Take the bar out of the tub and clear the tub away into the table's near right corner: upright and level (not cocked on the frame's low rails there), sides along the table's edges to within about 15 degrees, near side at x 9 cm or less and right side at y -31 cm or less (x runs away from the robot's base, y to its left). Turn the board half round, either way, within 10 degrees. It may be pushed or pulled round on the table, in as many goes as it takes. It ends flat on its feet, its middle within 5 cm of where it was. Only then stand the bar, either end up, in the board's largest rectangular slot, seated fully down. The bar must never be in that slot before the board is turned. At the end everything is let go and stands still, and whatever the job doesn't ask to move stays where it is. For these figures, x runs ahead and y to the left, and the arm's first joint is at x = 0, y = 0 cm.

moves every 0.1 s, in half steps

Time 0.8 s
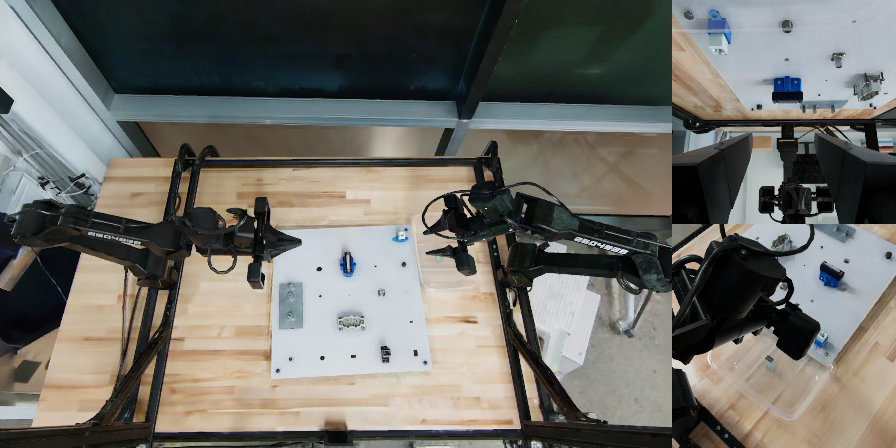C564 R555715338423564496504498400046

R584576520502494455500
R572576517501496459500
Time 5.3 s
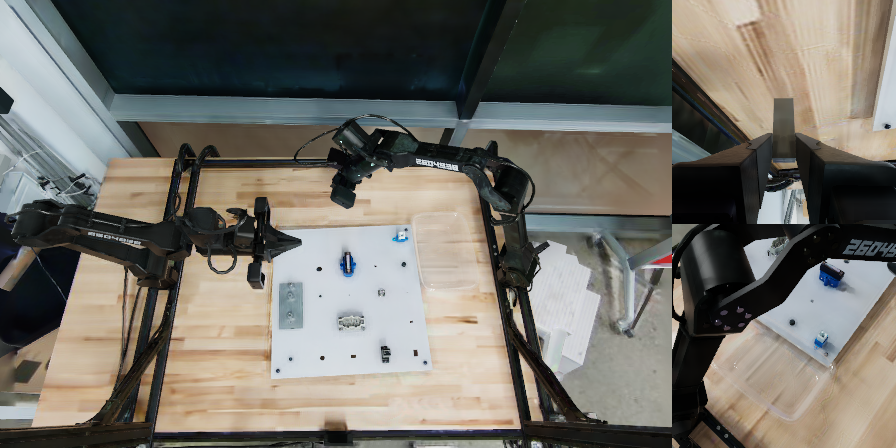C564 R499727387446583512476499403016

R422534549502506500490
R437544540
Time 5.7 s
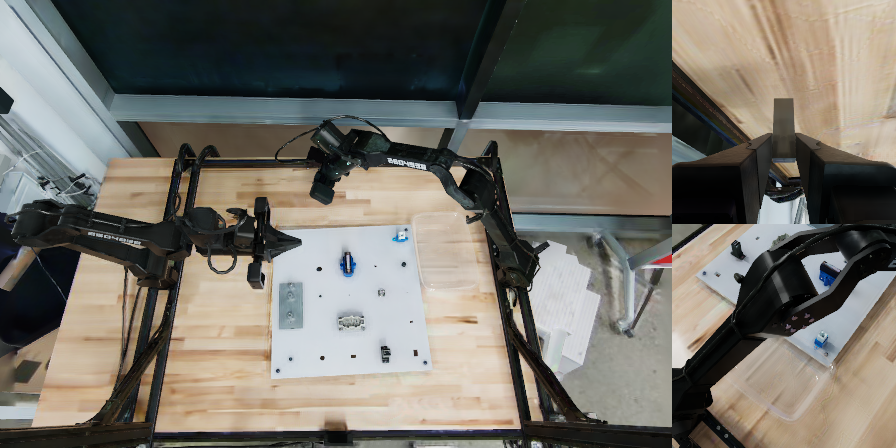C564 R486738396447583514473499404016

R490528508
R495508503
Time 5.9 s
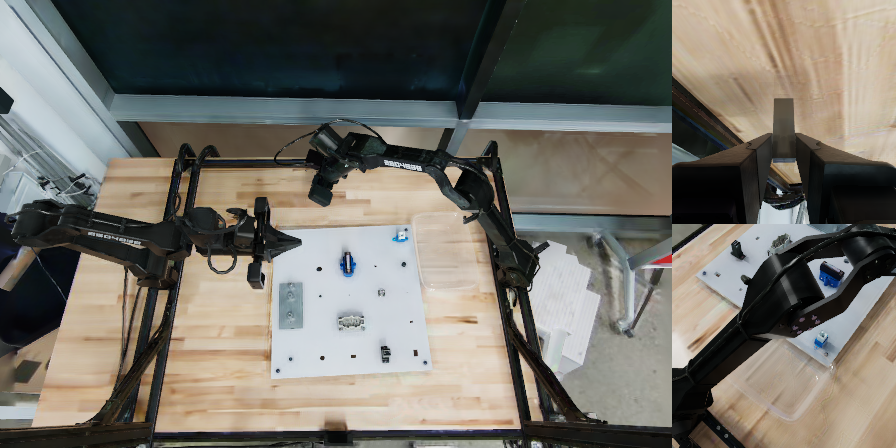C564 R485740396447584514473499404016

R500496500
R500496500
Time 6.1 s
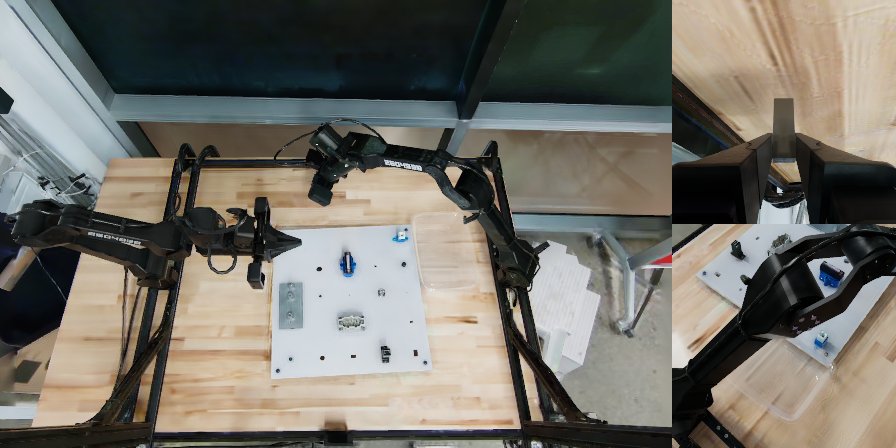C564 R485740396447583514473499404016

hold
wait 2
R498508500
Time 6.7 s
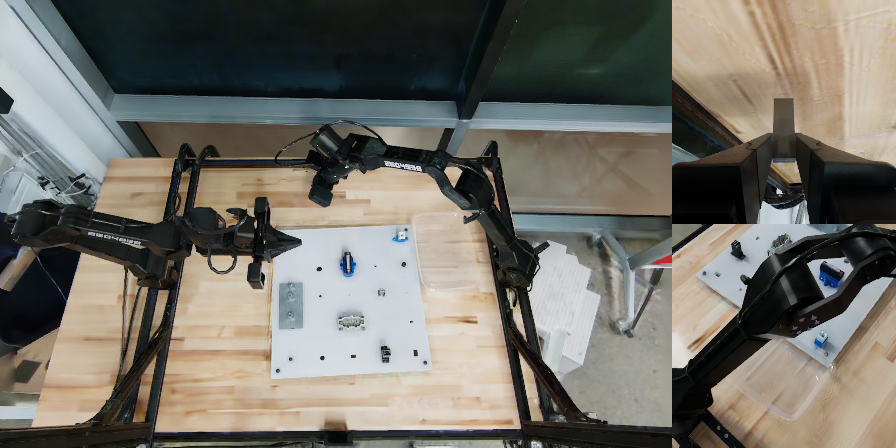C564 R485742396446583514473499404016

R500516500500500502490
R500512500
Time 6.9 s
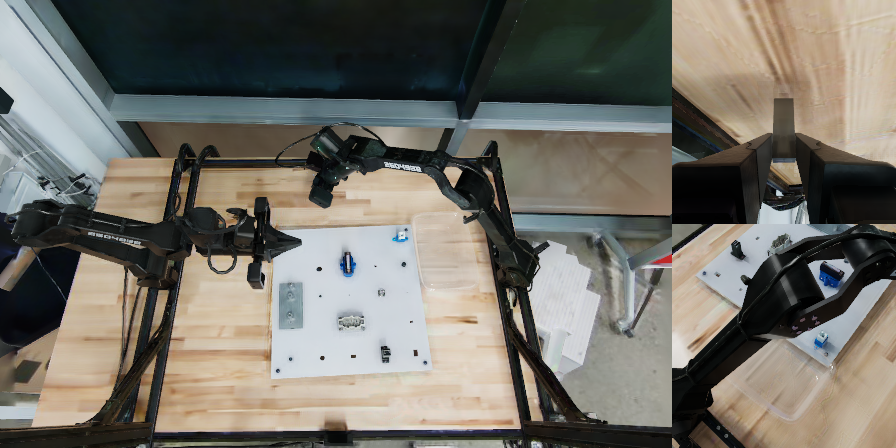C564 R485743396445583514473499404016

R500514498
R500508500
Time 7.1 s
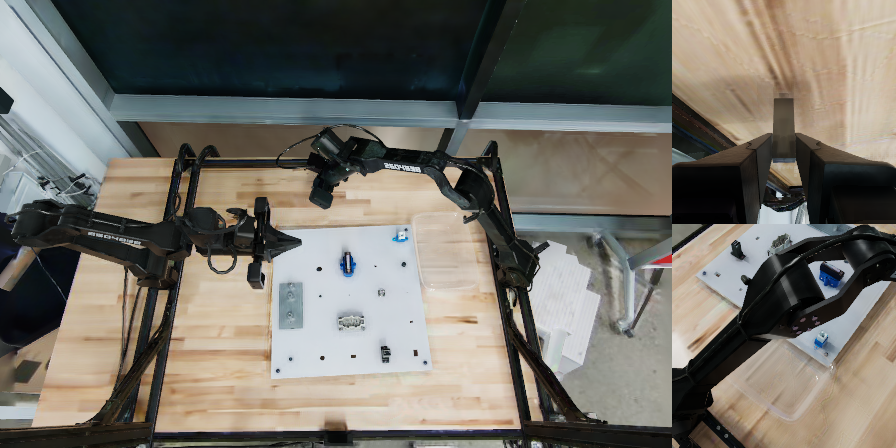C564 R485744396445582514473499404016

R500508500501500502490
R500512500
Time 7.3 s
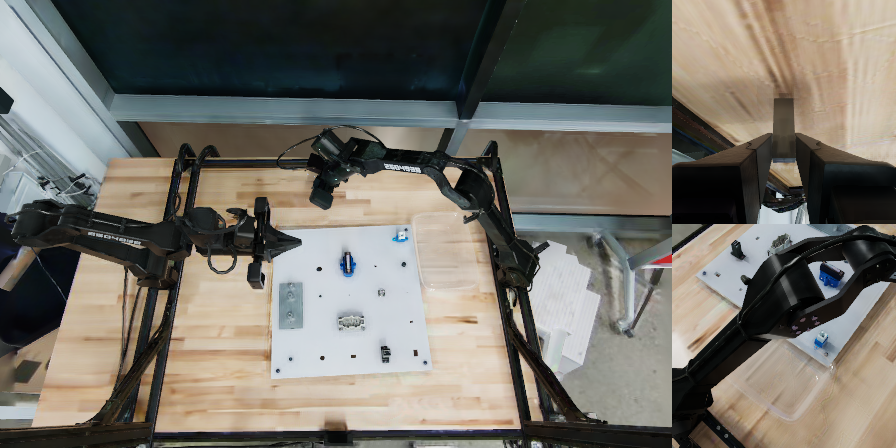C564 R485745396445582514473499404016

R500512500
hold
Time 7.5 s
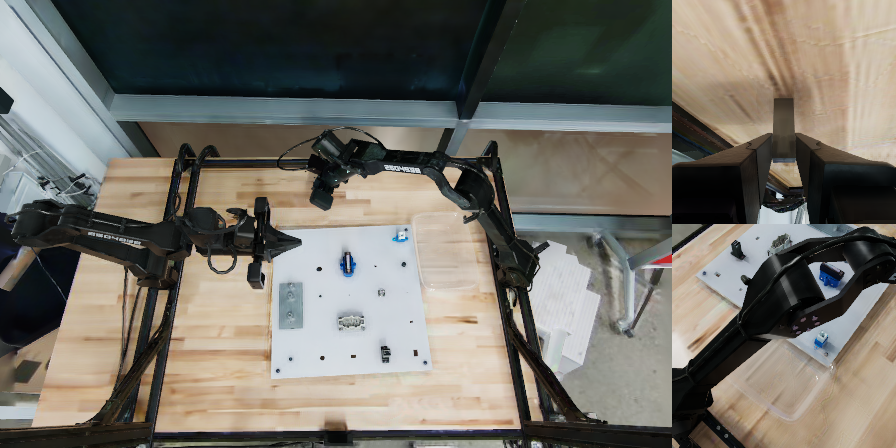C564 R485746396444582514473499404016

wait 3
R500500500500500500531
R500500500500500500531
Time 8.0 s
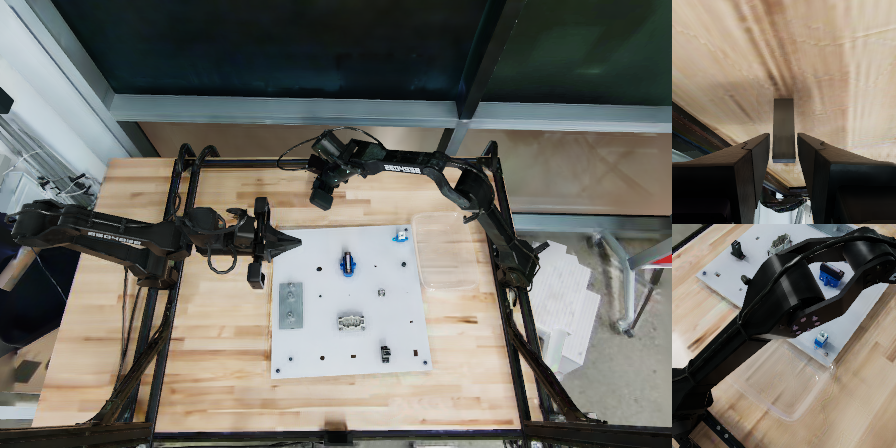C564 R485746396444582514473499404030

R500500500500500500525
R500500500500500500506
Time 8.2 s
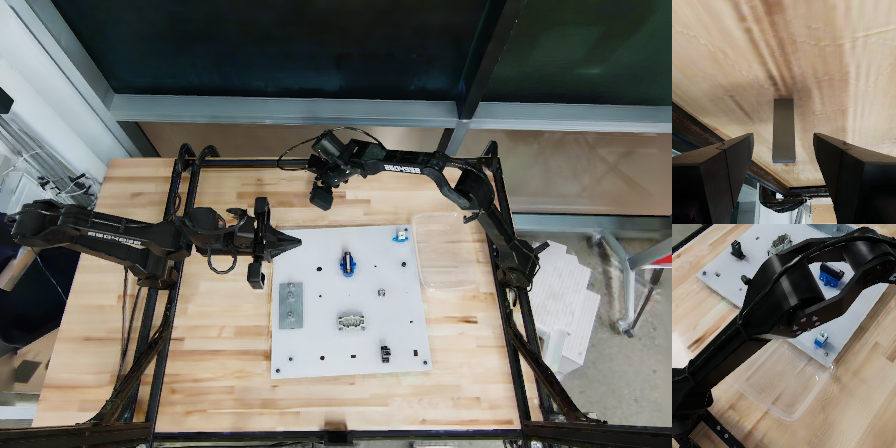C564 R485746396444582514473499404044

hold
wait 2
R527472492
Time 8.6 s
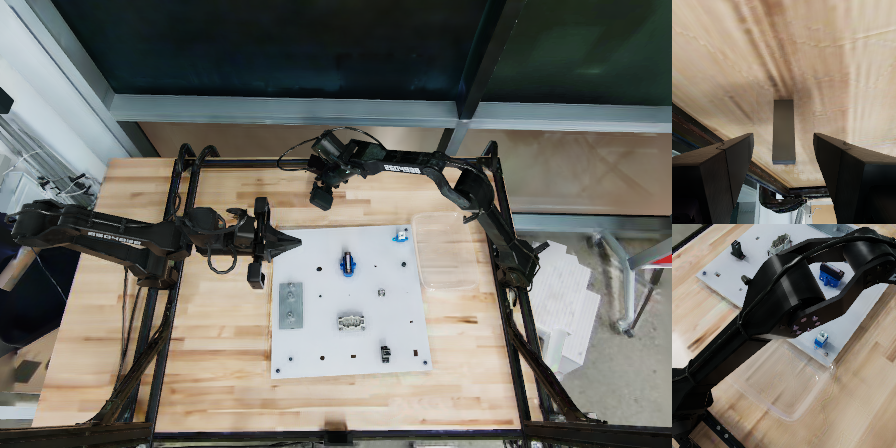C564 R485745396444582514473499404044

R549448485
R573432478500500498500
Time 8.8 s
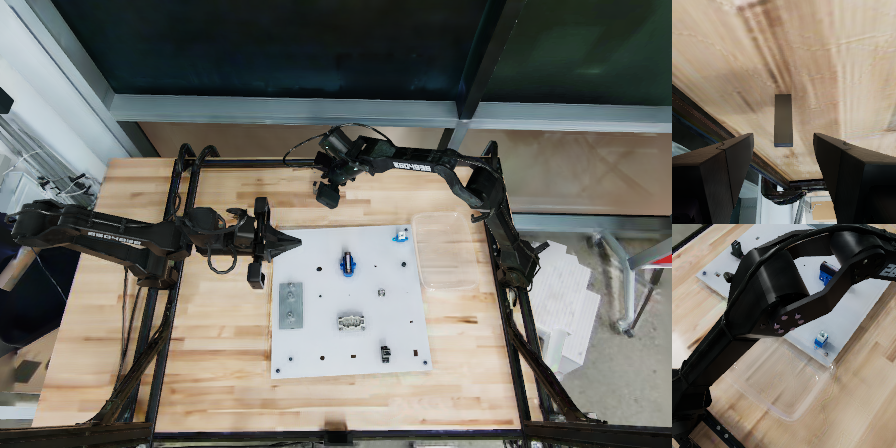C564 R491739394444582514473499404044

R586434475499500496500
R604450467499494487500
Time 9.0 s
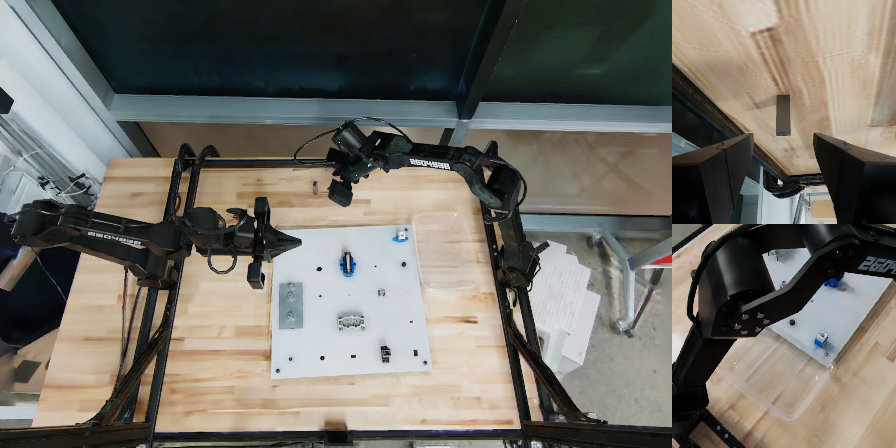C564 R500732392446583514473499404044

R616466464498490481500
R627486458496484472500
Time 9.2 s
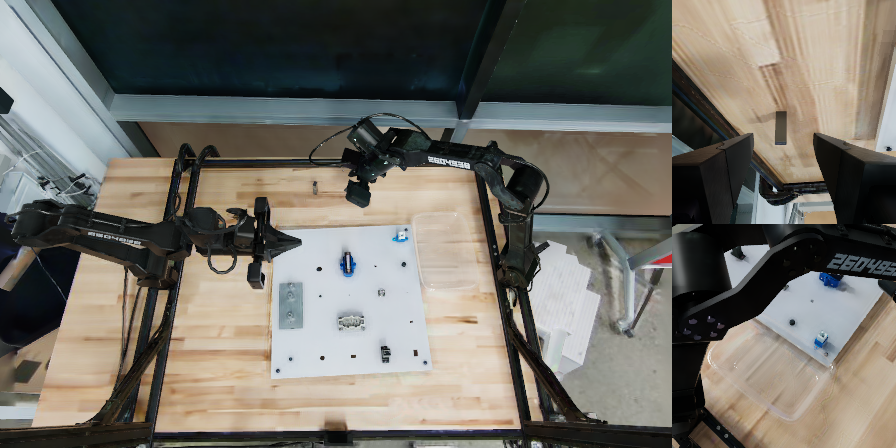C564 R512729388452587511477500403044

R632496455495482468500
R636502454494480466500
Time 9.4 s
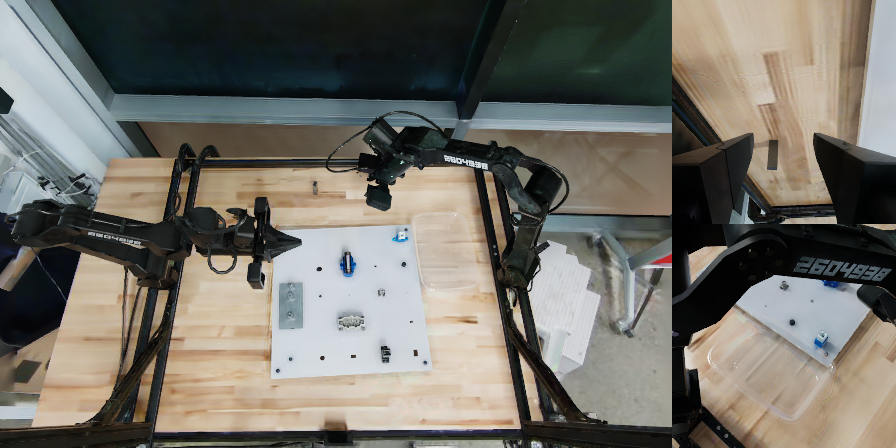C564 R522729385459591507483500402044

R636504456496482464500
R634506456496482464500
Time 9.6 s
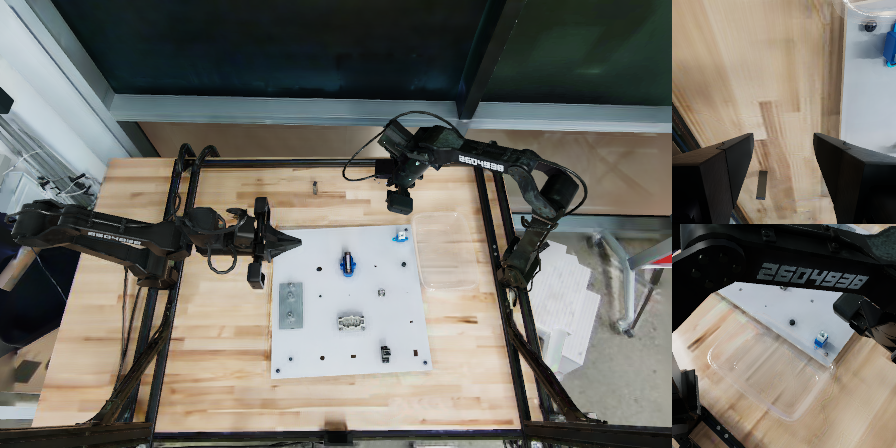C564 R539729379473596503490500400044

R634506456496480464500
R625510460496482466500
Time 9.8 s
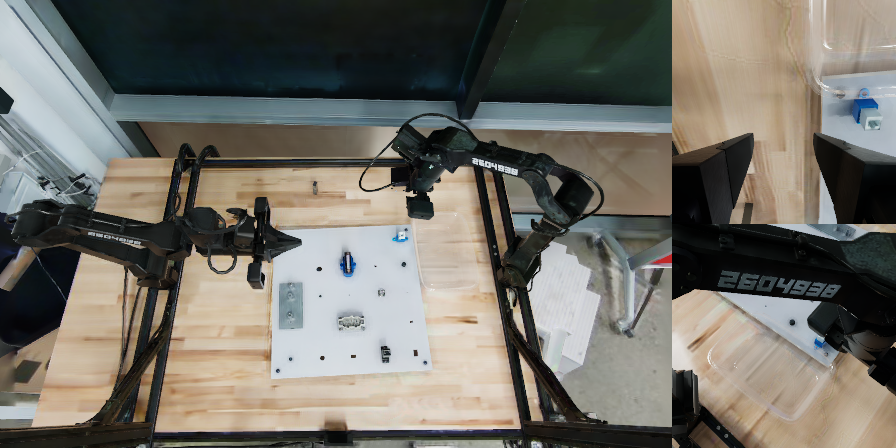C564 R552729375484599500497499400044

R617512464497486468500
R596522469498492475500
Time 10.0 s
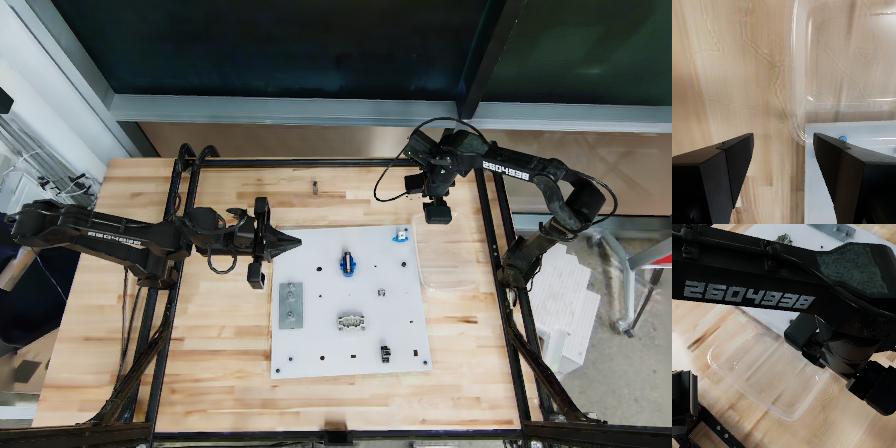C564 R563730371494600498502498400044

R578530475498494481500
R541520485498496489500
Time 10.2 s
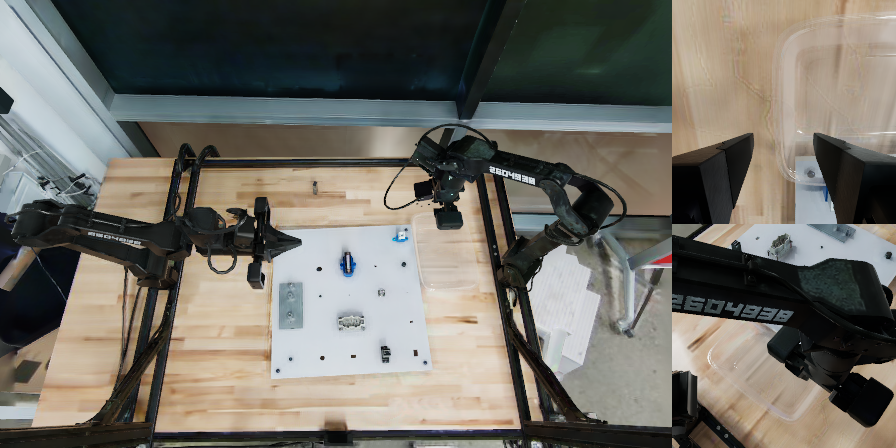C564 R570733369500600498503498400044

R514506495
hold
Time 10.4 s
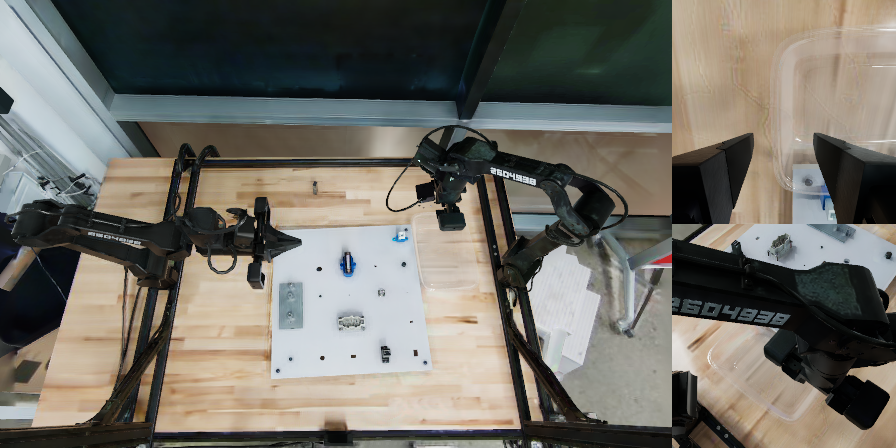C564 R571733369501600498504498400044

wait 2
R498526501
R498554501500496500500
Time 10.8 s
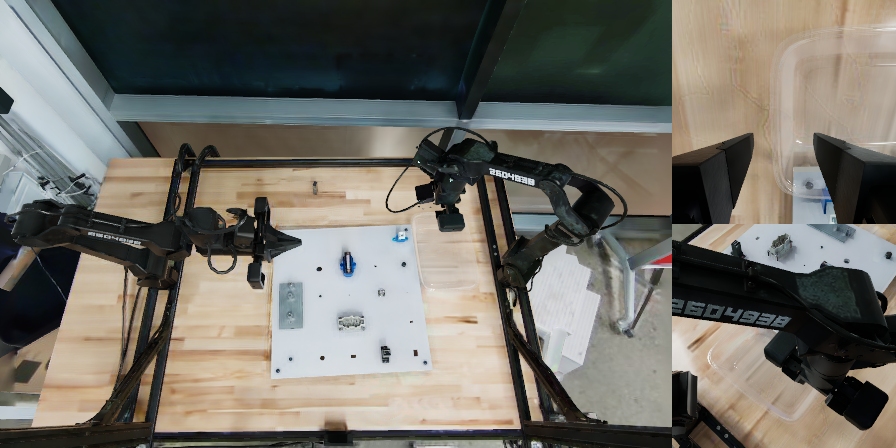C564 R571736369501600498504498400044

R498560500
R498552500
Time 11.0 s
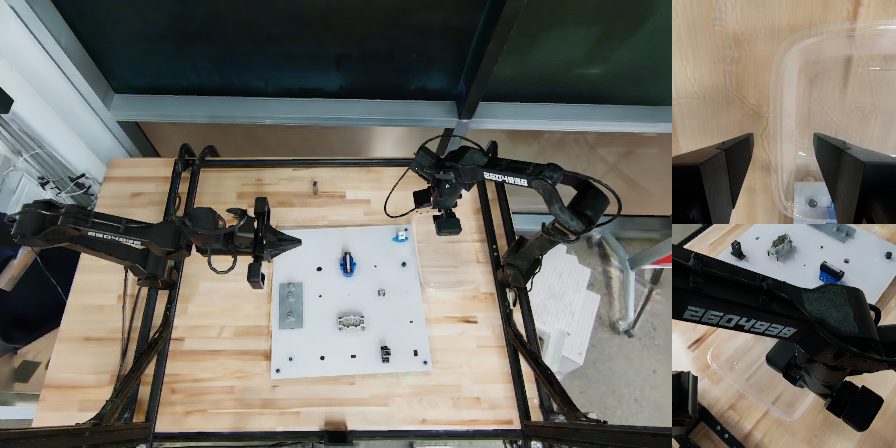C564 R570742369501600498505498400044

R498528500
R500510498
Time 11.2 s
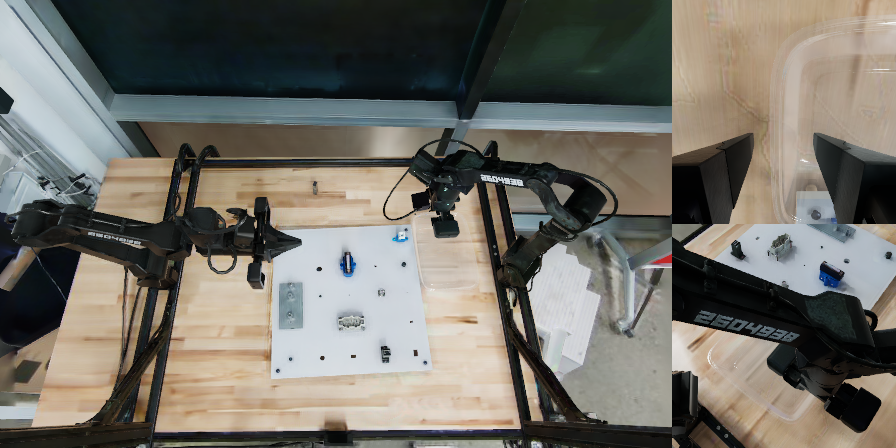C564 R570745369500600498505498400044

hold
hold
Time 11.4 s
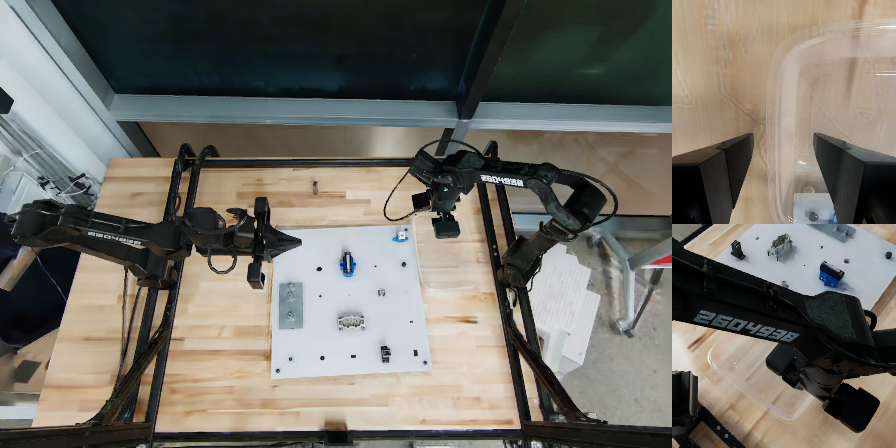C564 R570745369501600498505498400044

hold
R498502500500500500460
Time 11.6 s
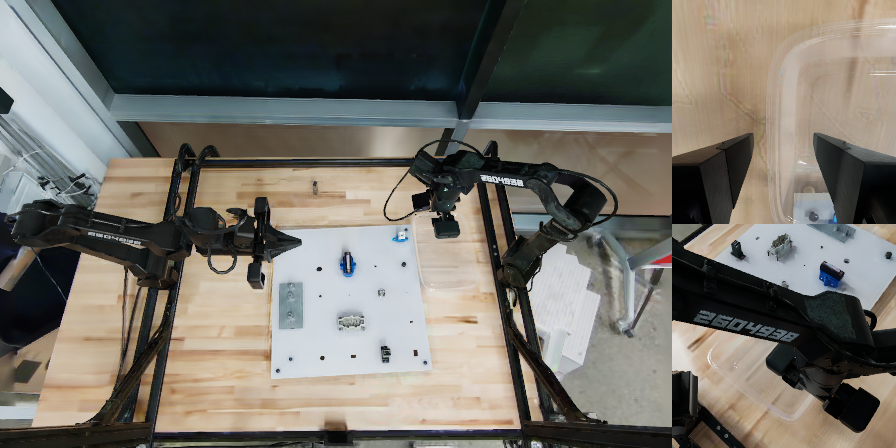C564 R570745369501600498505498400038

R500502500500500500460
R500500500500500500468
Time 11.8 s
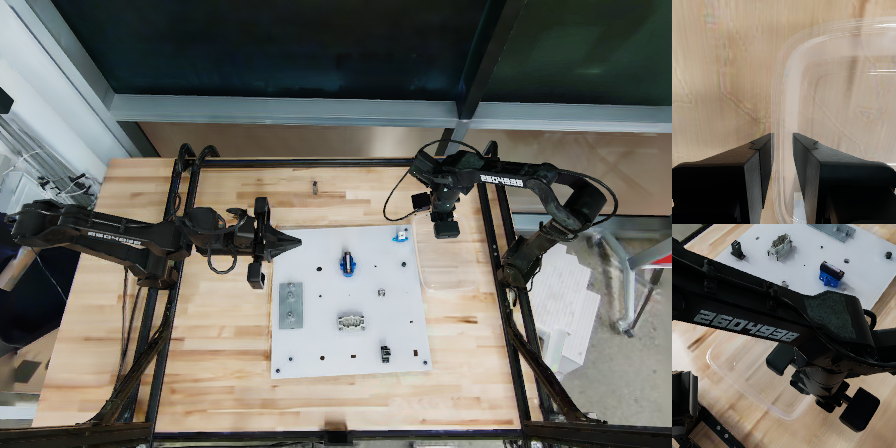C564 R570745369500600498505498400013

R500500500500500500488
R500500500500500500488
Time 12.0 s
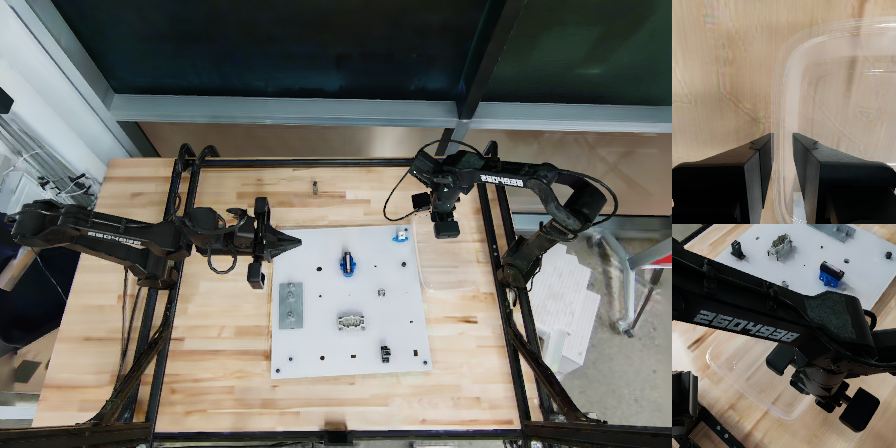C564 R570745369500600498505498400013

R500500500500500500488
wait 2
R510498519
R519496540
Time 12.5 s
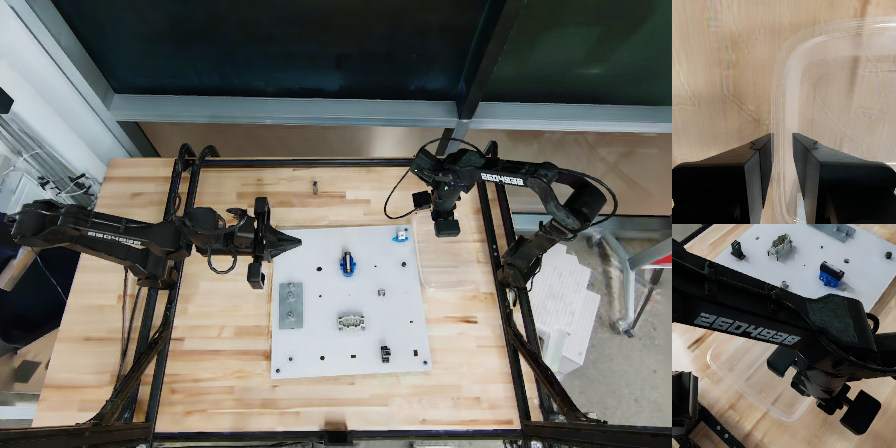C564 R571745371500600497504497400012

R526498564
R525498576500502500490
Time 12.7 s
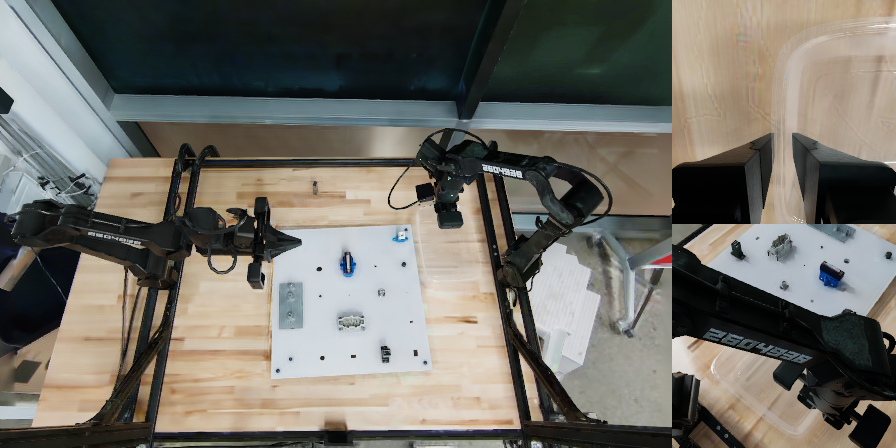C564 R574744377500600496504496400012

R527498587
R526500590502504499490
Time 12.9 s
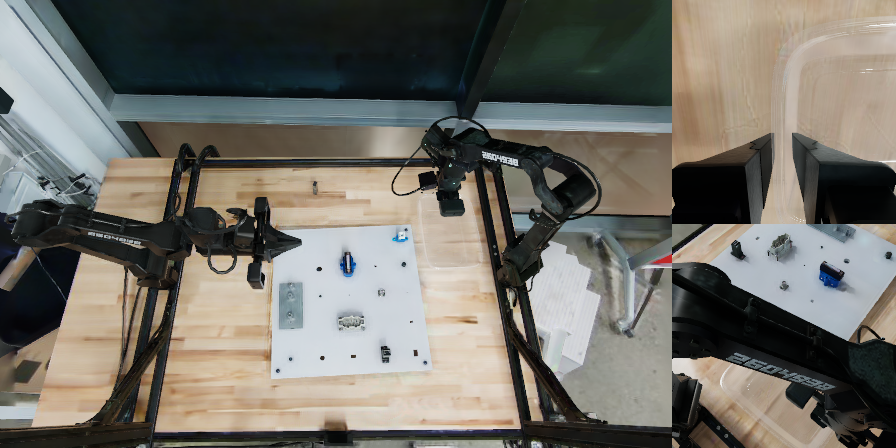C564 R576744386499600496503496400012

R525500592
R523500592500504500490
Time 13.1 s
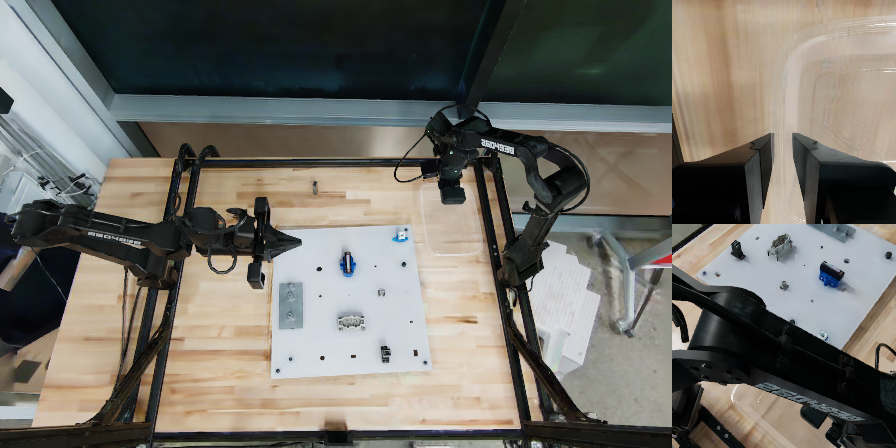C564 R578744395499600497501497400012

R525500586
R524500580
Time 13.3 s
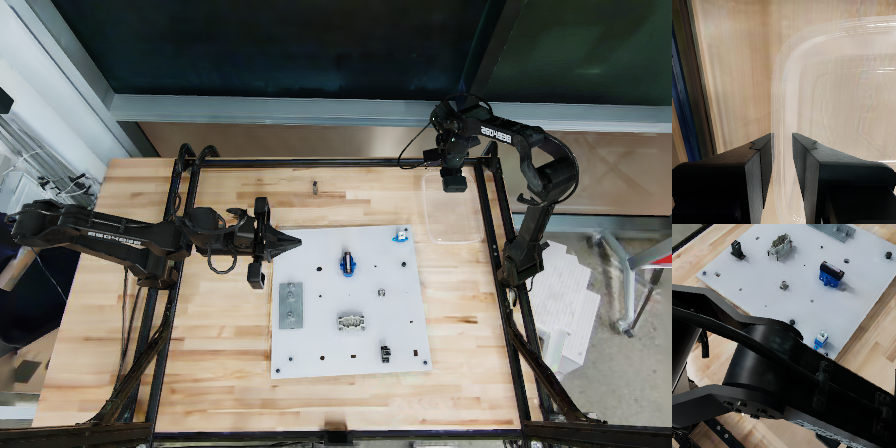C564 R581745403499600496500496400012

R520502564500502498490
R514504555
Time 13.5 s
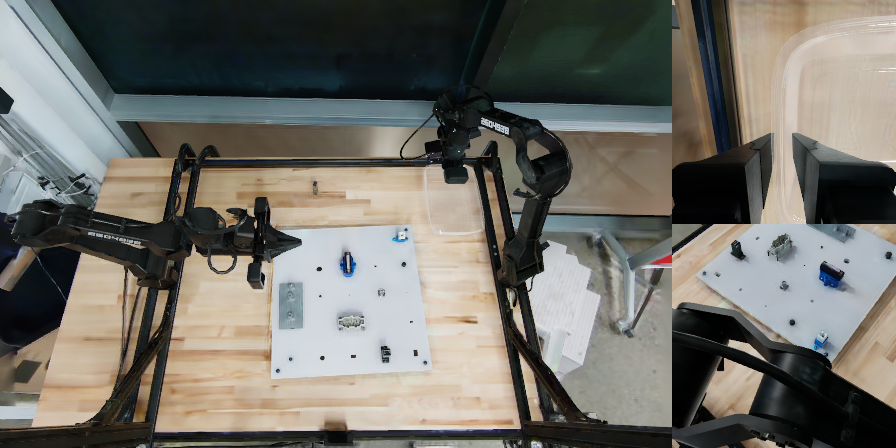C564 R582745409499600496500496400012

R508504529
R504502511
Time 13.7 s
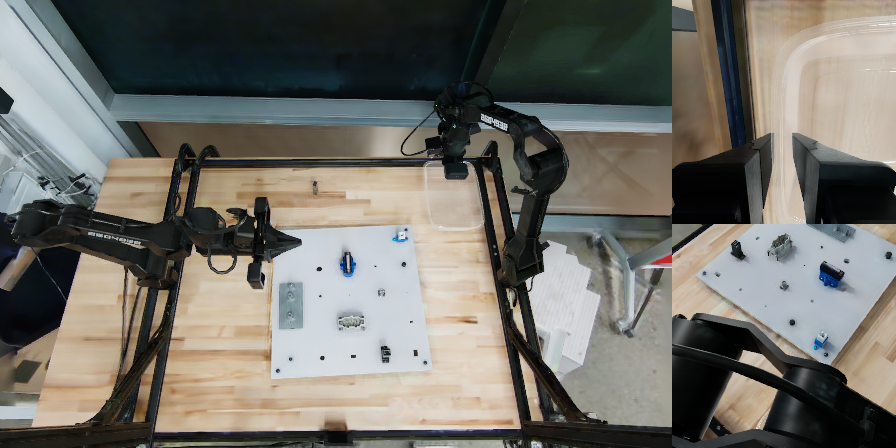C564 R583745412499600496499496400012

hold
hold
R501502502502500500540
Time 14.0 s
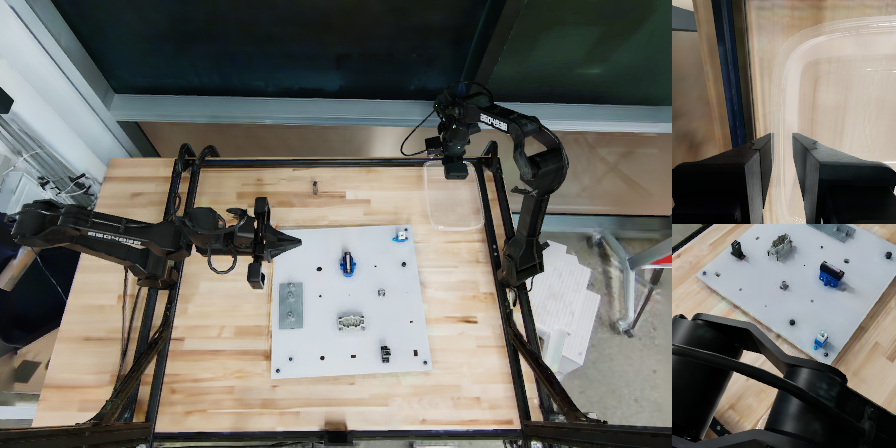C564 R583745412499600497499497400015

R501500502502500500540
R502500500500500500540
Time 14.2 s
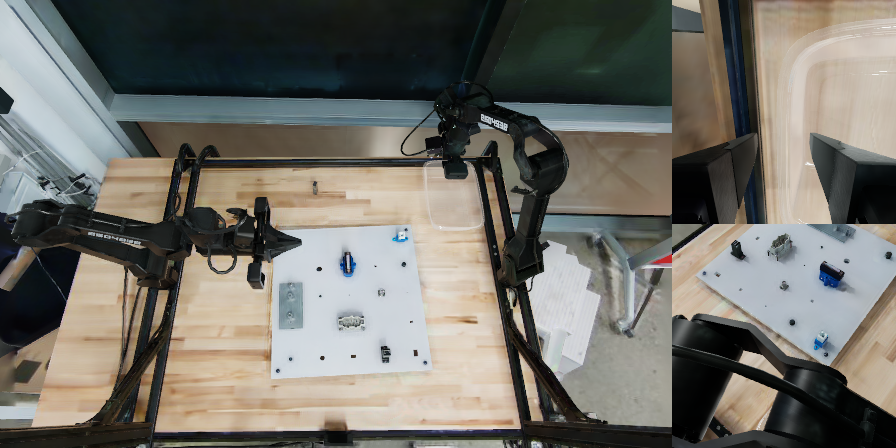C564 R583745413500600498499498400046

R499500498500498500532
R498500500500498500518
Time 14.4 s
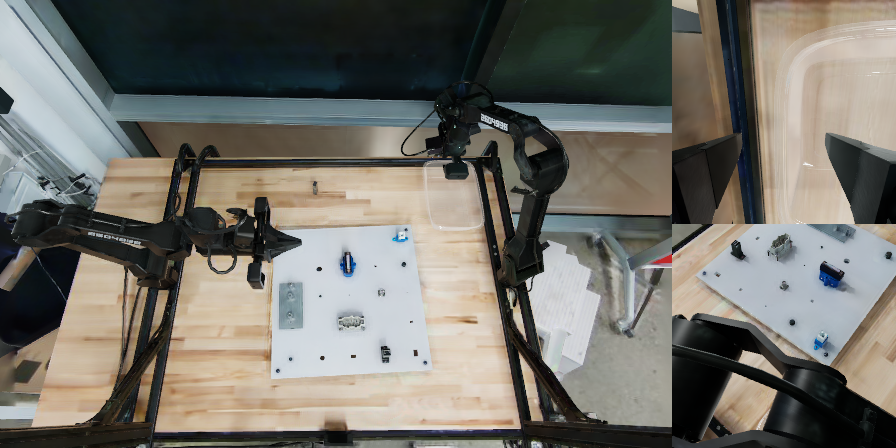C564 R584745412500600497499497400063

R498500500500500500508
hold
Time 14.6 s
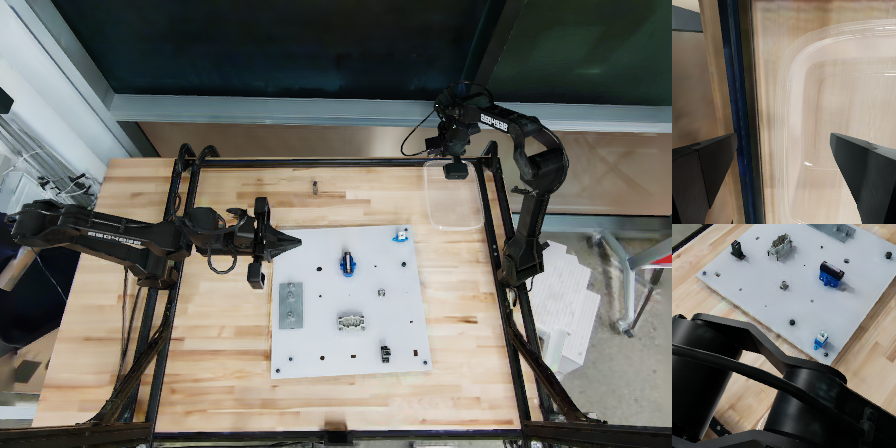C564 R583745413500600498500498400070

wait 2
R497466493
R494430490500504500500
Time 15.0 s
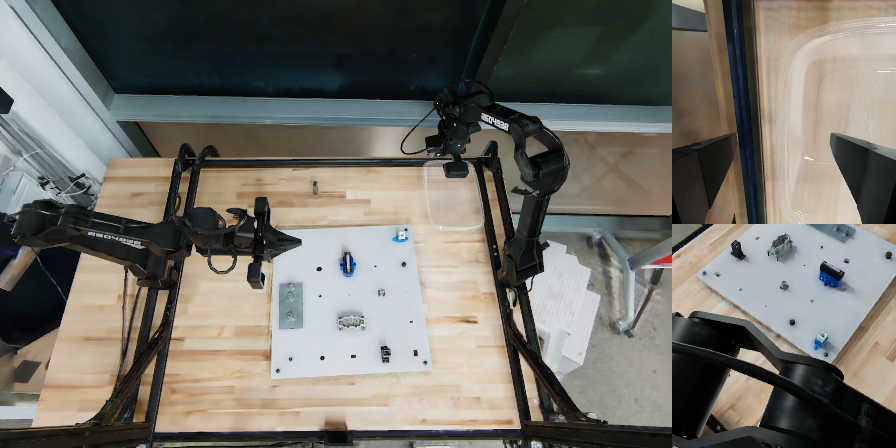C564 R583741412500600498500498400070

R481422469500518500500
R471434448500530500500
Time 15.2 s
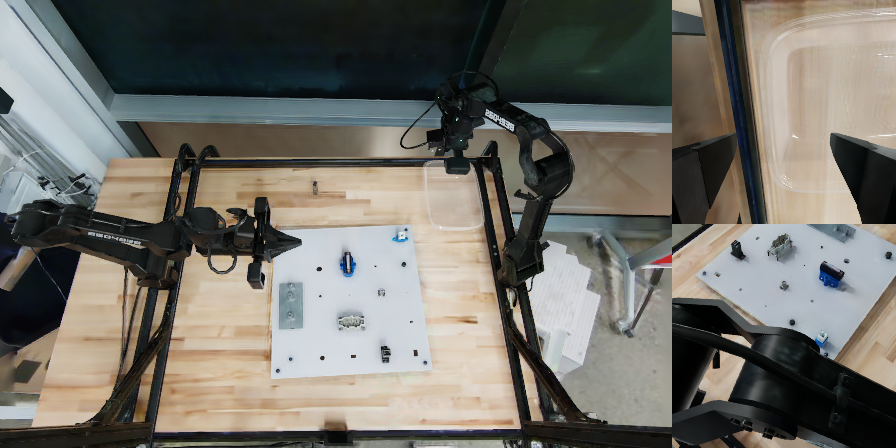C564 R581734408500600498492498400070

R452460419500550500500
R440478399500566500500
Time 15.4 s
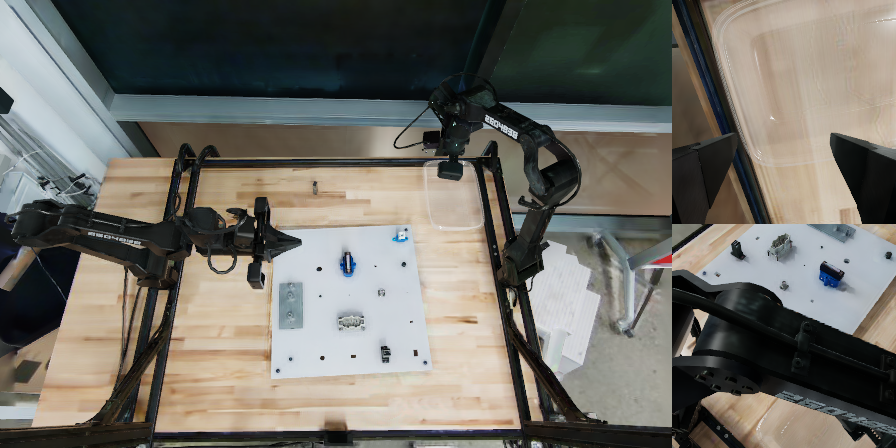C564 R576730400500600498474498403070

R433492385498576500500
R431494383500578500500
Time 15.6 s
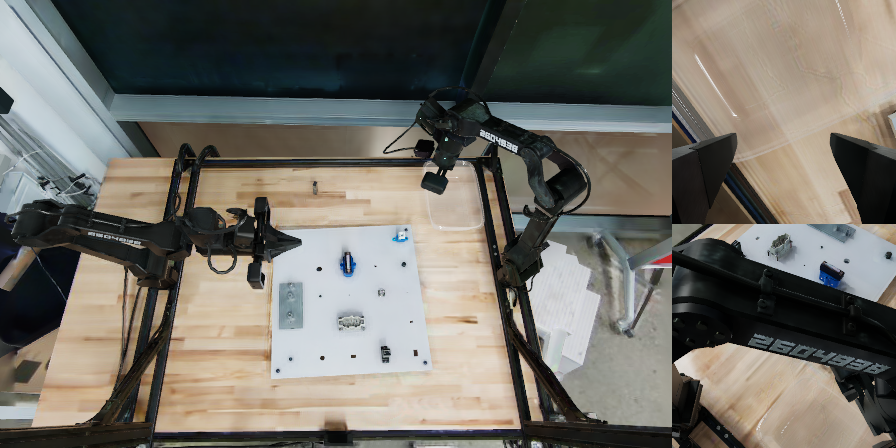C564 R568729388500600498449498414070

R432496381500580500500
R430496380500580500500
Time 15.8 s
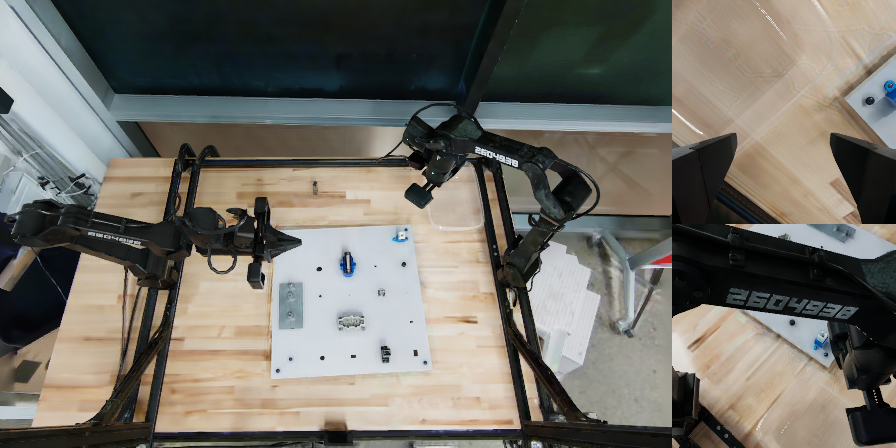C564 R563728379500600498433499426070

R430496380500580500500
R430498380500578500500
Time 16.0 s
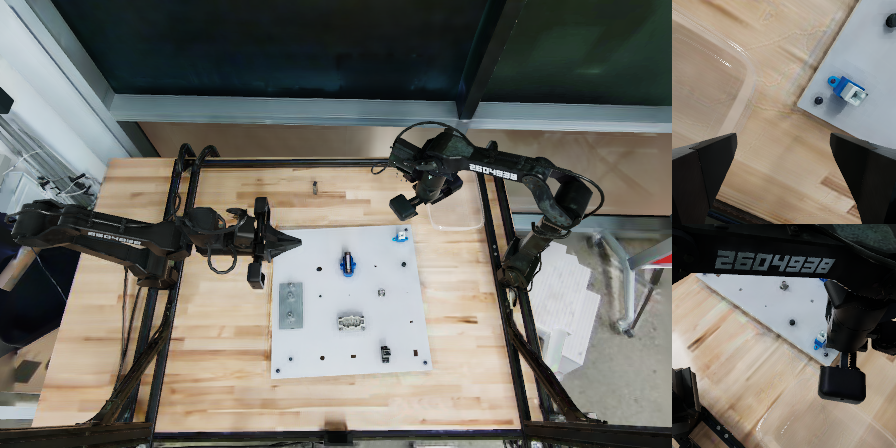C564 R554728364501600499411500454070

R429498382500576500500
R429498382500576500500
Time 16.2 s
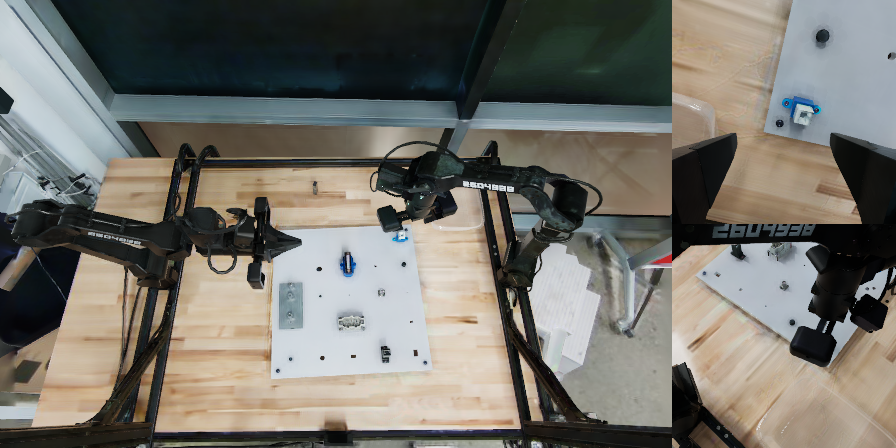C564 R546728353501600499402501478070

R425498383500576500500
R424500387500574500500
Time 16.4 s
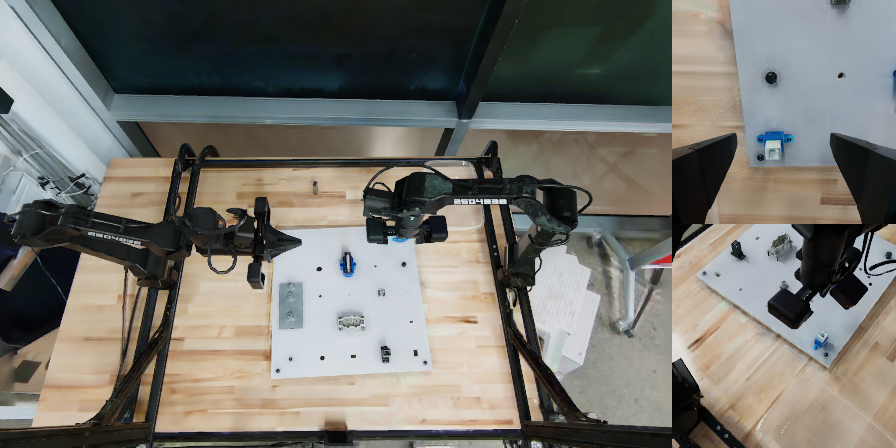C564 R539728341501600500400501505070

R424500389500572500500
R425502385500572500500
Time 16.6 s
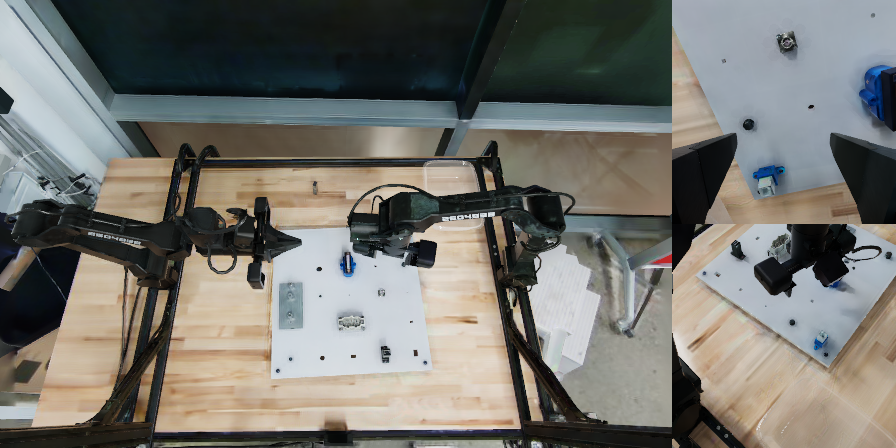C564 R533728333501600500403501523070

R425502385500574500500
R424500387500572500500
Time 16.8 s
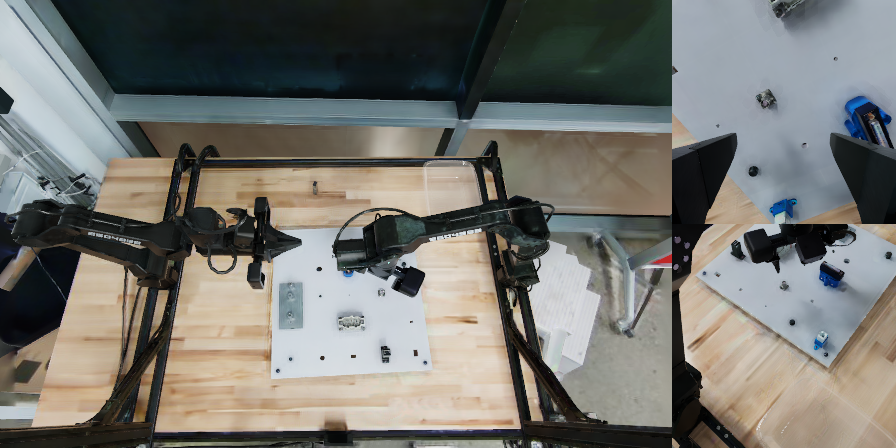C564 R523728318501600500415501552070

R427504394500568500500
R430506399500564500500
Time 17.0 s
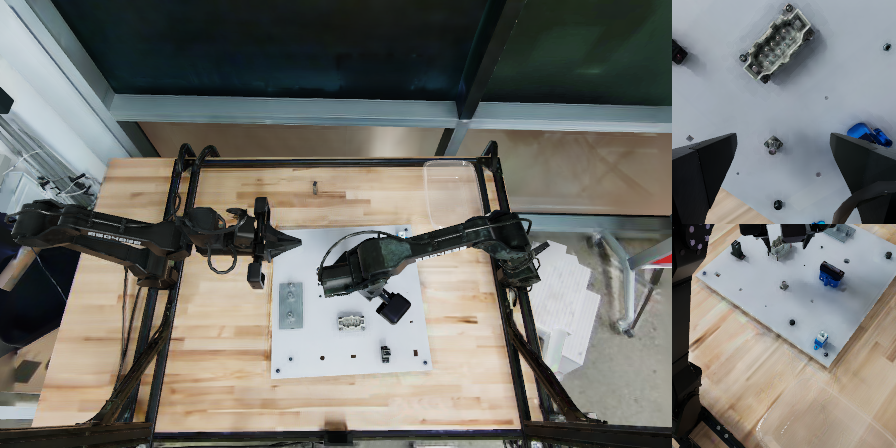C564 R517728310501600500426501567070

R444516417500550500500
R457522430500538500500
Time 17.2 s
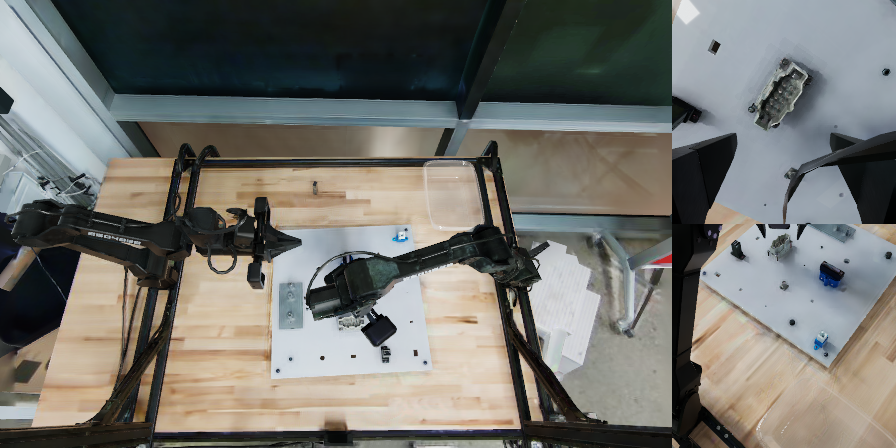C564 R511731300502600501442501581070

R478516464500518500500
R493506488
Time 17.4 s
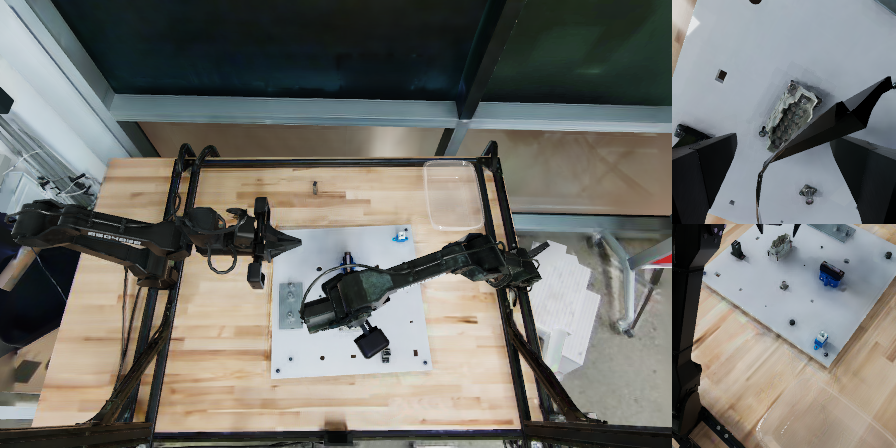C564 R509732297502600501447501585070

hold
hold
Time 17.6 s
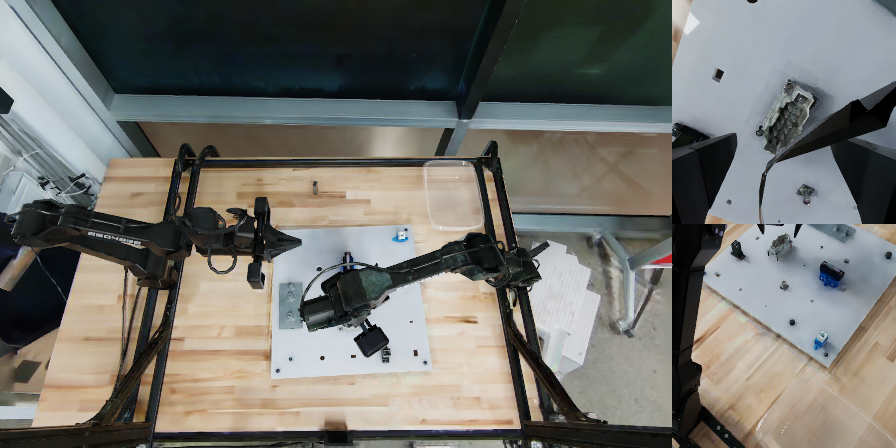C564 R509732297502600501446501584070

hold
hold
R500522498
